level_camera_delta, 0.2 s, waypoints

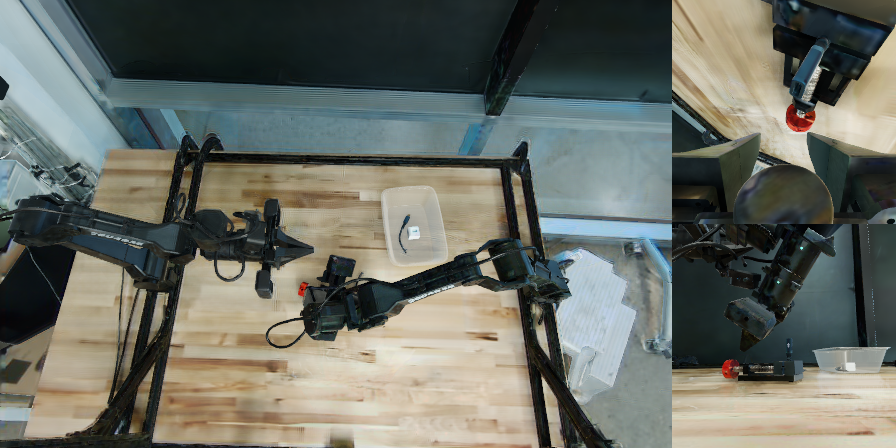R -48 986 277, -49 72 49, -26 42 -87, 42. Camera 1057, -1 91 41, 100 1 0

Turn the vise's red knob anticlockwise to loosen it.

R494505493501502501502
